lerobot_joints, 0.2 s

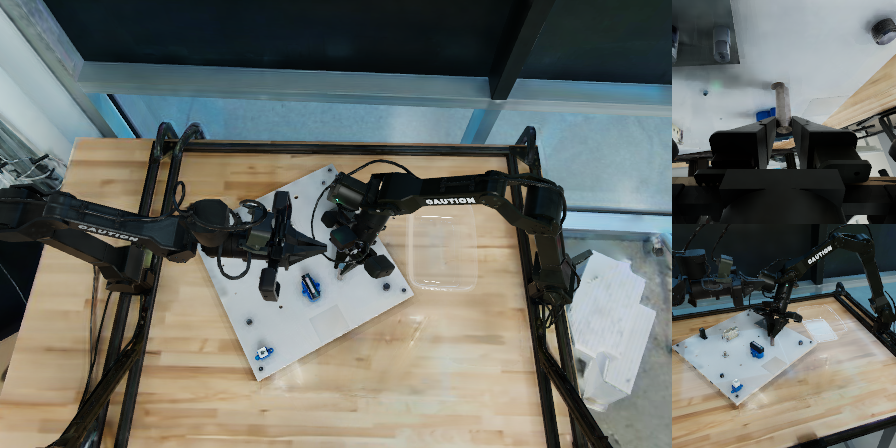R joints -16 117 82 -35 -38 -44, 456 -24 75, 43 51 -74, -61 77 17, 16. Camera 457 301 1037, 1 -41 -91, -100 -3 0
{"j1.pos": -16.2, "j2.pos": 116.8, "j3.pos": 82.1, "j4.pos": -34.9, "j5.pos": -37.5, "j6.pos": -44.1, "grip.pos": 20}

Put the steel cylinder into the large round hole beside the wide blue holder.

{"j1.pos": -16.9, "j2.pos": 117.3, "j3.pos": 81.9, "j4.pos": -34.8, "j5.pos": -38.0, "j6.pos": -45.3, "grip.pos": 0}
